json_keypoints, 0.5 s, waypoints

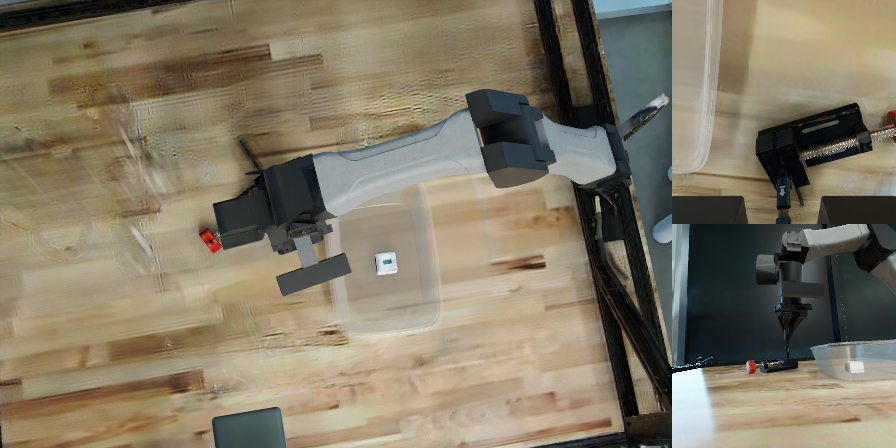R 451 -43 102, 6 -21 -98, 98 18 3, 8. Camera 428 317 1558, -3 -19 -98, -99 16 0
{"arm": {"points": [442.8, -17.6, 219.2, 436.6, -45.3, 101.8, 464.5, -40.2, 102.5]}}

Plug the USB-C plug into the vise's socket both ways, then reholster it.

{"arm": {"points": [445.8, -18.1, 205.8, 440.2, -45.6, 88.7, 459.8, -42.0, 88.6]}}
